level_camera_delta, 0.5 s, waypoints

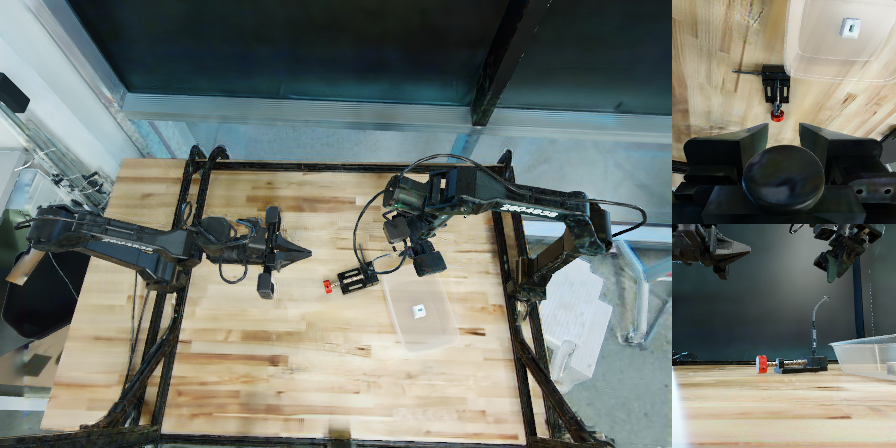R 134 808 316, -32 94 -10, 31 1 -95, 30. Camera 1027, -1 91 42, 100 1 0

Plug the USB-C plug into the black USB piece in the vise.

done
